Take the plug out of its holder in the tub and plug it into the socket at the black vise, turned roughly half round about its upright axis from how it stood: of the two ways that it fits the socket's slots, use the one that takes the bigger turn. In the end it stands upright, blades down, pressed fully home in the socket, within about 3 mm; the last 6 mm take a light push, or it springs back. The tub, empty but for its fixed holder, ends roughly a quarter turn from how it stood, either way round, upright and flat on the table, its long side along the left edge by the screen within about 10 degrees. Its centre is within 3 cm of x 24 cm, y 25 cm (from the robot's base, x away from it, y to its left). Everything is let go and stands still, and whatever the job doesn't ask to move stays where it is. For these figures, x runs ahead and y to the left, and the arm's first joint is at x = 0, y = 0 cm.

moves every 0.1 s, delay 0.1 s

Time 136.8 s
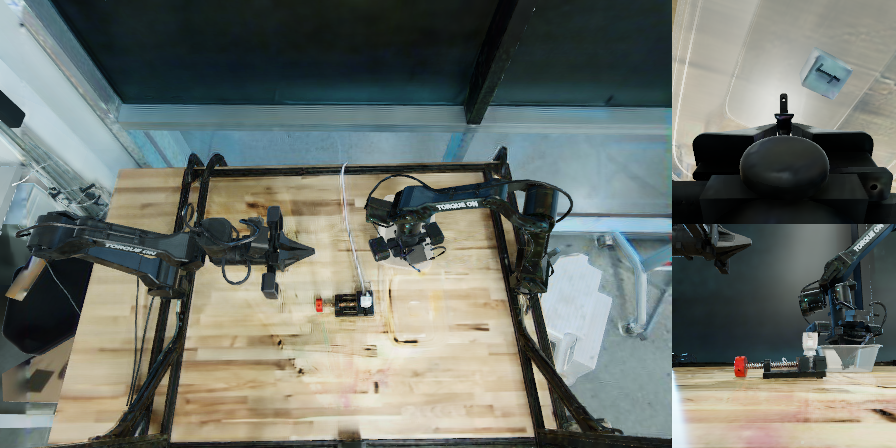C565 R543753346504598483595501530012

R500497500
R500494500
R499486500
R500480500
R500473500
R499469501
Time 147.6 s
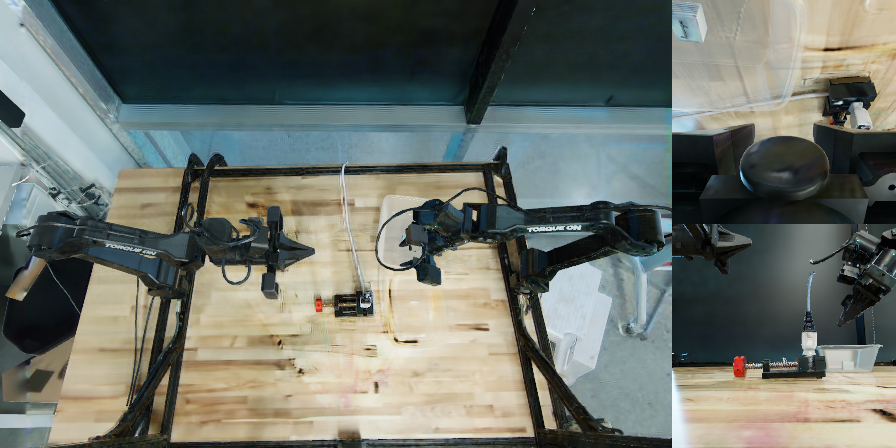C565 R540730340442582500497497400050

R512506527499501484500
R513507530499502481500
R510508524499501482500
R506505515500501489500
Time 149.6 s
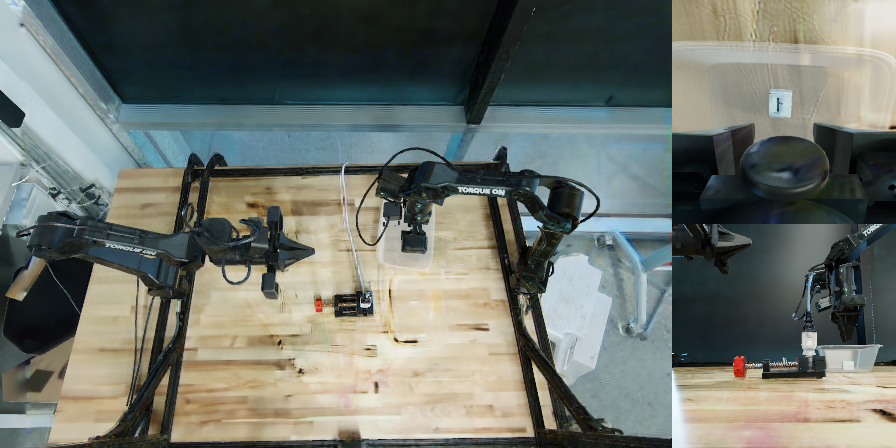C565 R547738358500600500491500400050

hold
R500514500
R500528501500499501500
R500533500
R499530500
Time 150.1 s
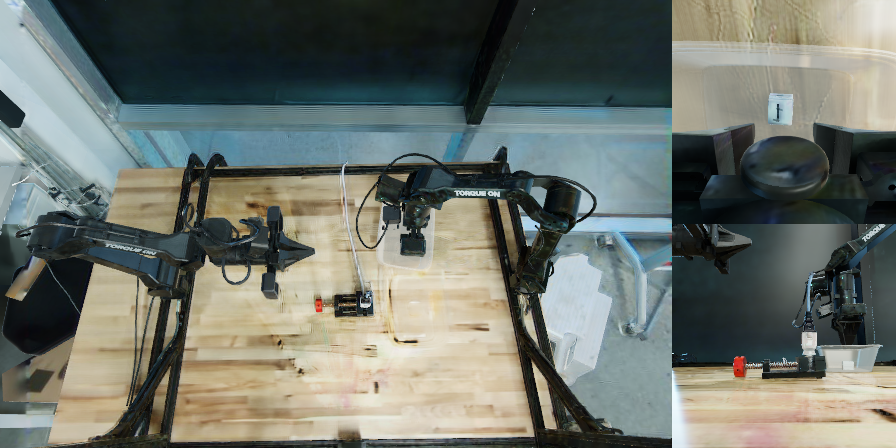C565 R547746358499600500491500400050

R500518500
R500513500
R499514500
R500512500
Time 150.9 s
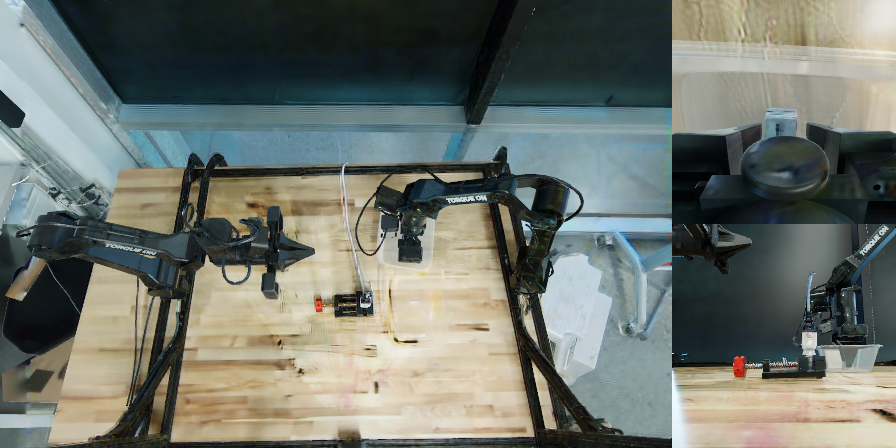C565 R547755358499600500491500400025

R500500500500500500476
R500500500500500500475
R500500500500500500475
R500496500
R500491500
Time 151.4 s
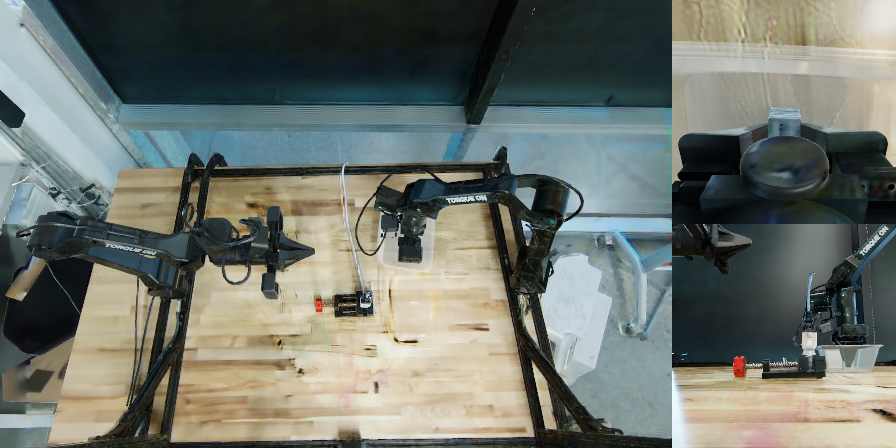C565 R547755358499600500491500400026

R501485500
R503482501
R502488500
R500495500
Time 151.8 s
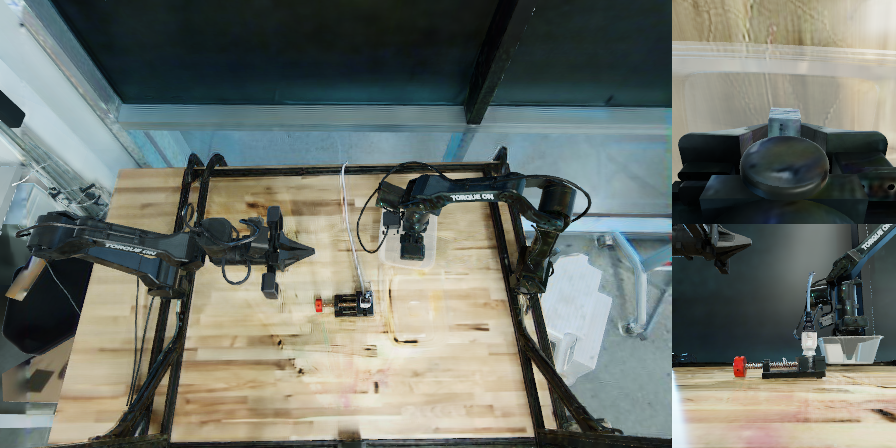C565 R548749358499600500491500400026

hold
hold
R505499489500506500490
R511498476500512500490
R513499467500514500490
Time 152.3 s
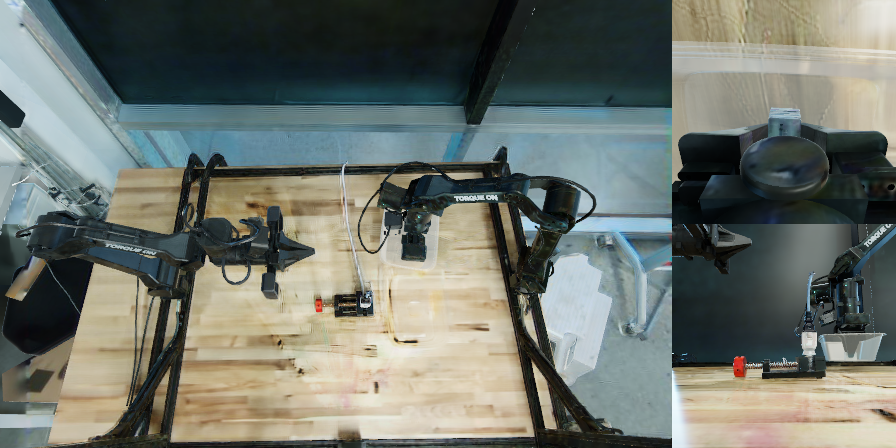C565 R550748352499600500481500402026

R511499465500513500490
R511499464499512500490
R507499478500509500490
R505499477500509500490
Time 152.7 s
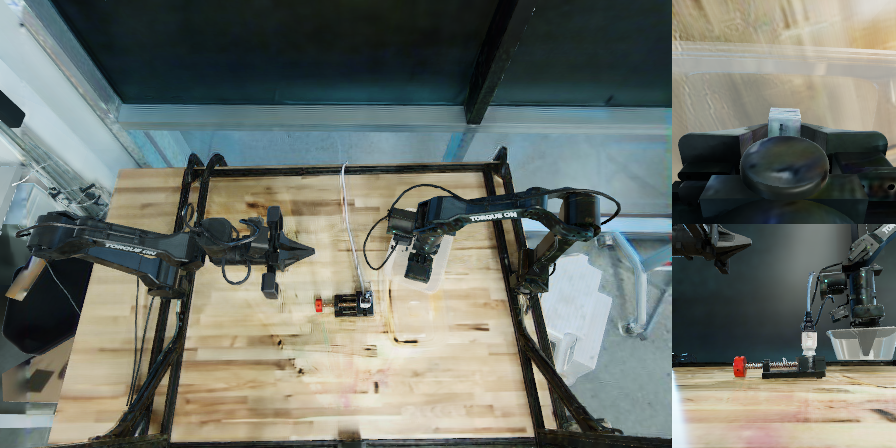C565 R554748341499600500468500405026

R506499470500510500490
R507499463499513500490
R505499476499509500490
R504500476500508500490
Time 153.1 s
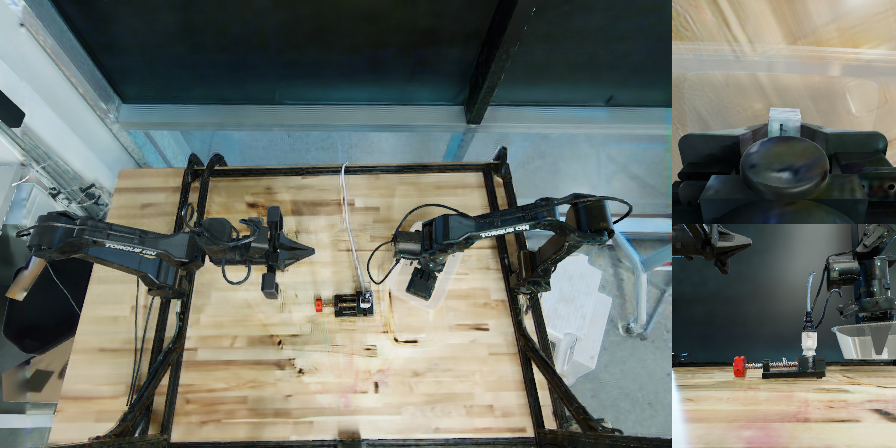C565 R556747329499600500454500411026

R504499470500510500490
R505499463500513500490
R504499476500509500490
R503500476500508500490
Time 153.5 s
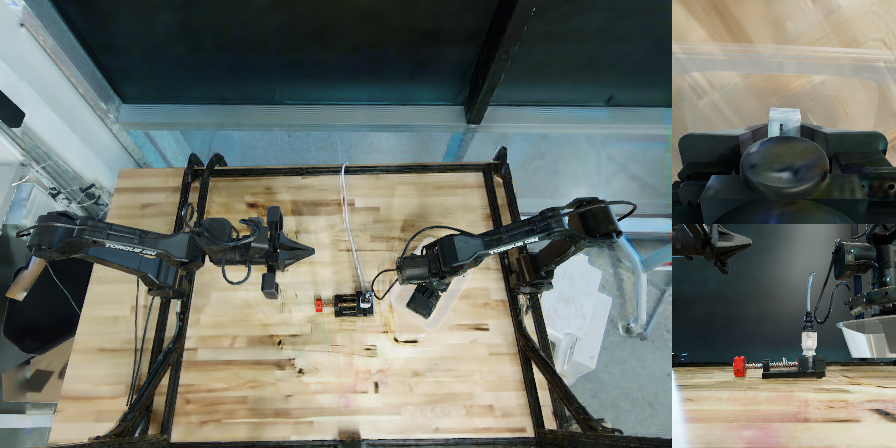C565 R558747316499600500442500418026

R503501470500510500490
R503500462500513500490
R502500476499509500490
R501500476499508500490
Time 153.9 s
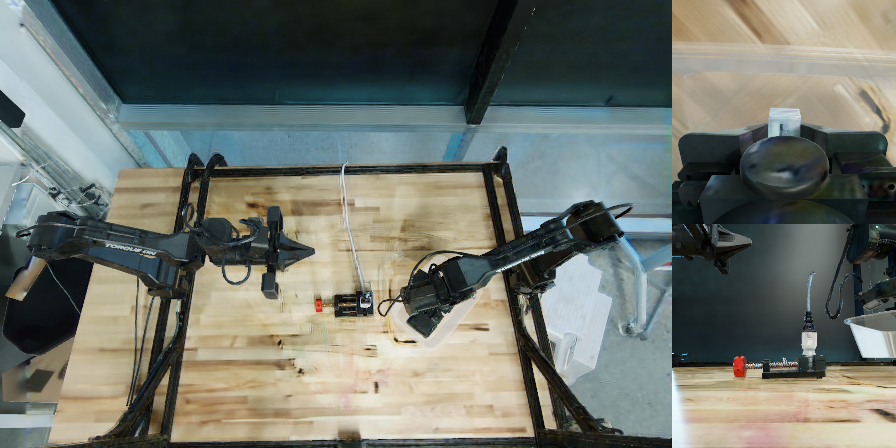C565 R559747306500600500432500427026

R501500469500510500490
R502500461500513500490
R501500476500509500490
R500501476500509500490
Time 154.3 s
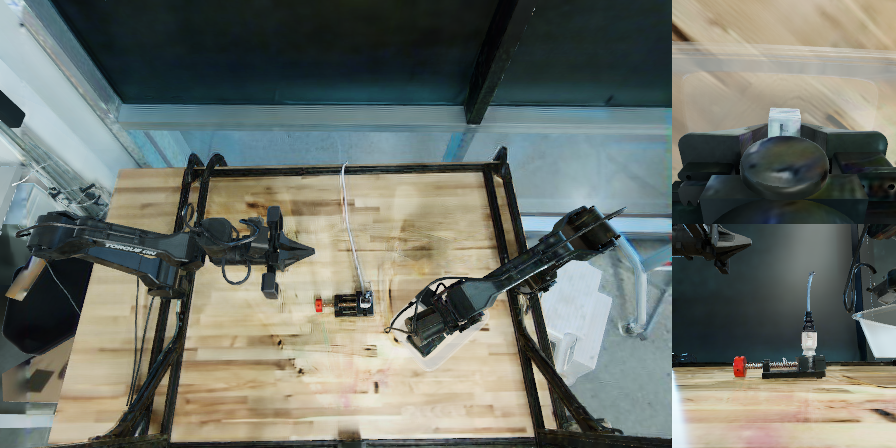C565 R559747294500600500423500436026

R501502470500512499490
R501501466500513500490
R500502467500514500490
R499503465499516500490
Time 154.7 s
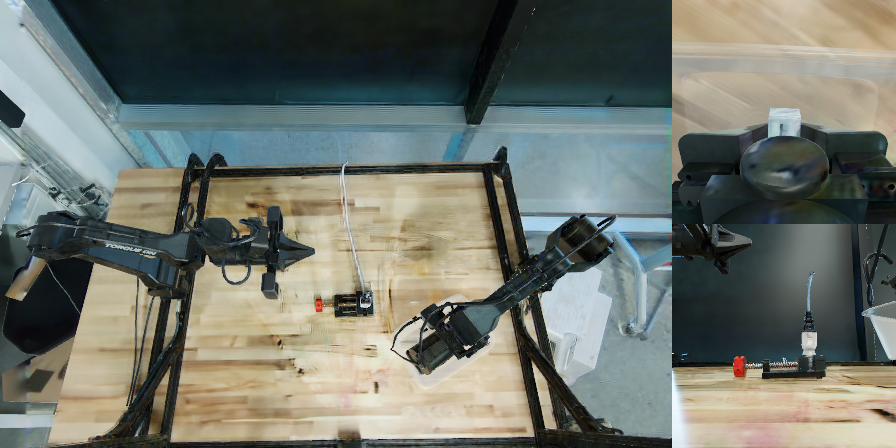C565 R559747282500600500414500449026

R499502473499513500490
R499503475500514500490
R498504474500515500490
R499503480500512500490
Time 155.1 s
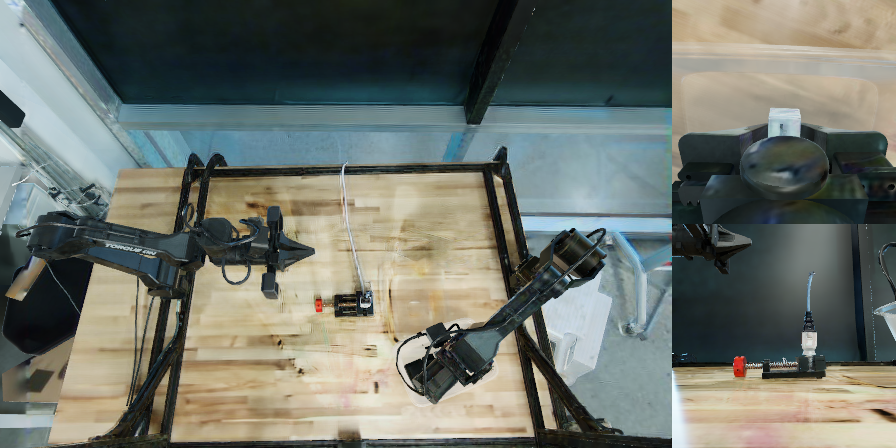C565 R559749270500600500405500469026

R499504484500511500490
R499505485500512500490
R499505485500512500490
R499503492500507500490
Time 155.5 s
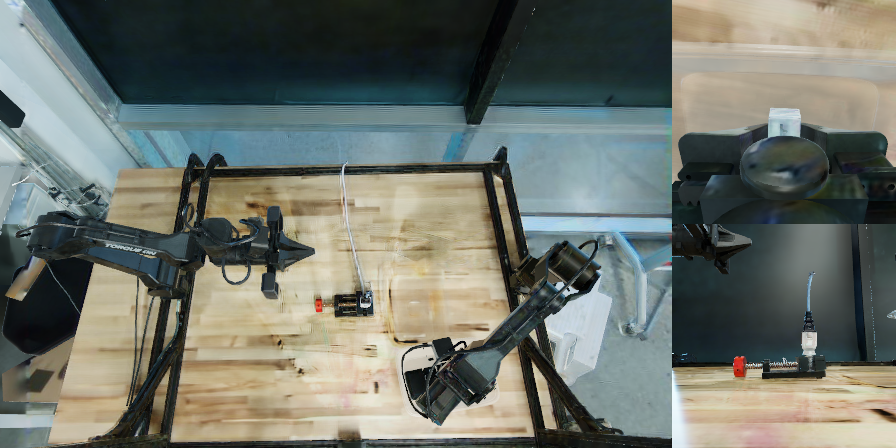C565 R559751264500600500401500484026

R499504494499506500490
R499505494500507500490
R499505494500507500490
R499504495500505500490
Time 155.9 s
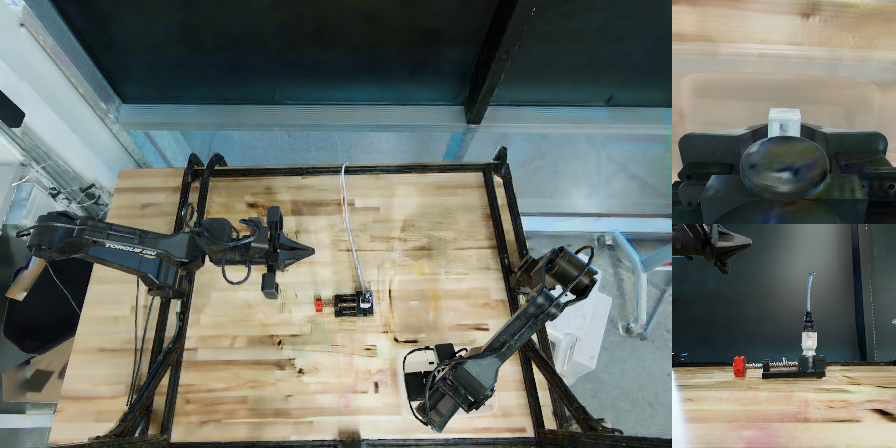C565 R558752262500600500400500493026

R499504497500504500490
R499505497
R499505498
R500506499
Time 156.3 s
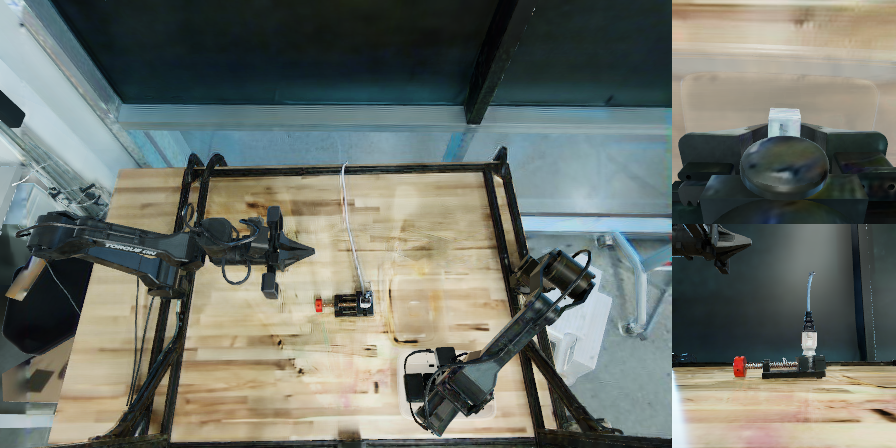C565 R558754261500600500400500496026

R501504500
R501502500
hold
hold
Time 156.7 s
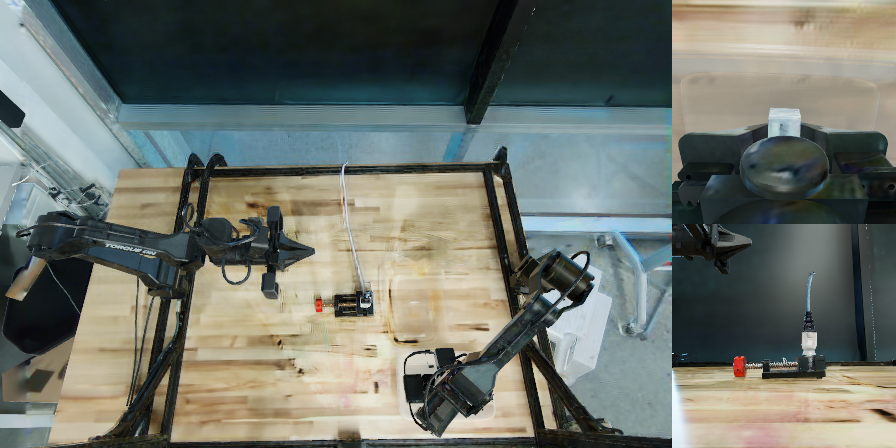C565 R558755261500600500400500495026

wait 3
R500500501500500500525
R500500500500500500525
R500501501500500499522
R500500500500500500505
hold
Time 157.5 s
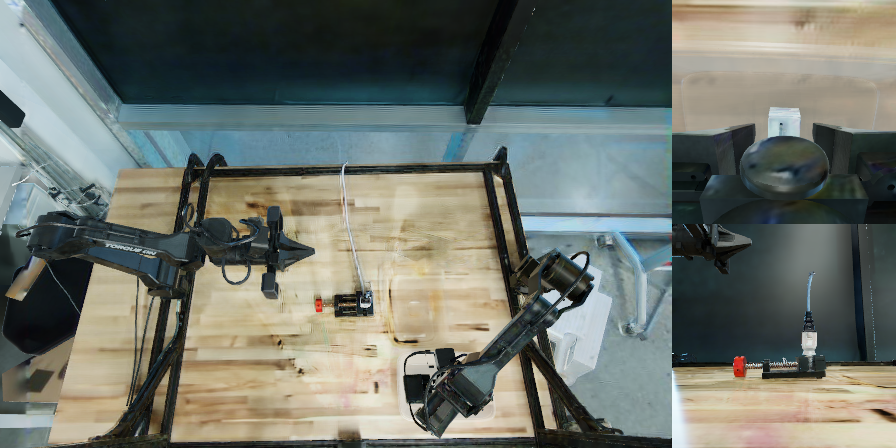C565 R558755261500600500400500496049

hold
hold
R500490500
R500480500
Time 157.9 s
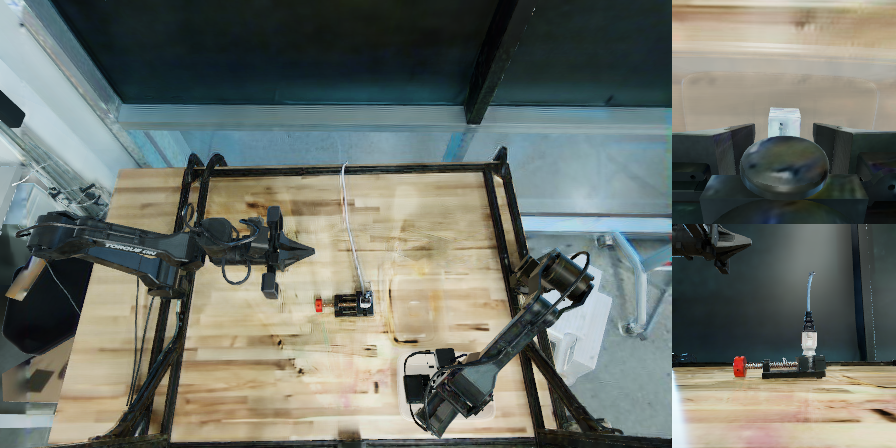C565 R558752260500600500400500495049

R499465502
R500456504
R500451513
R500452520
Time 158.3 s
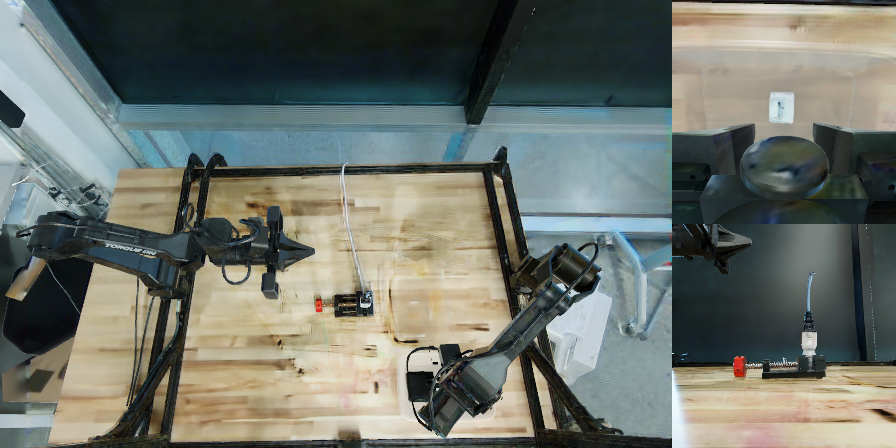C565 R558738262500600500400500496049

R500460524
R500467524
R500483514
R500495504
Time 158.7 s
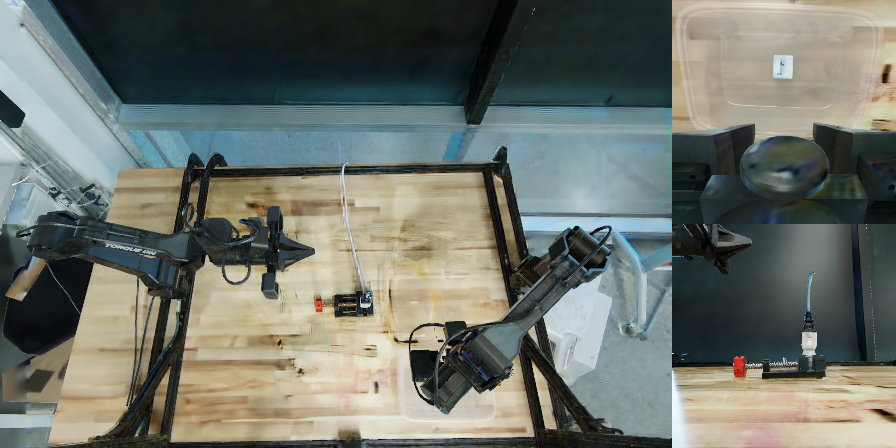C565 R558724271500600500400500495049

hold
hold
hold
hold
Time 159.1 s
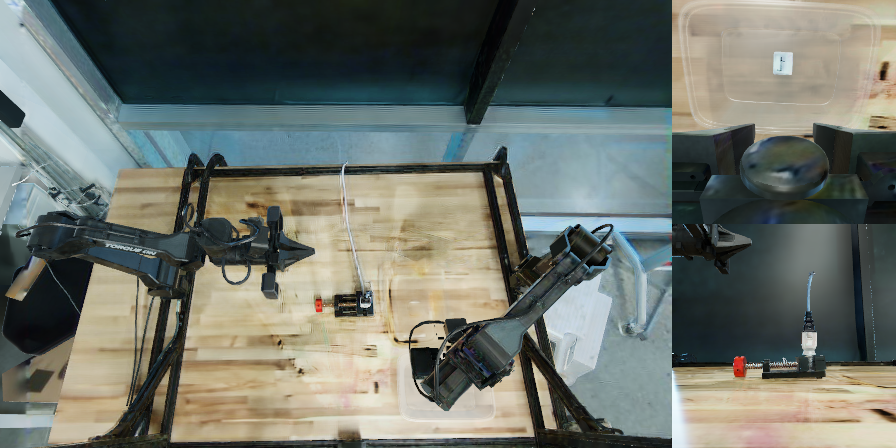C565 R558725271500600500400500495049

hold
hold
hold
hold
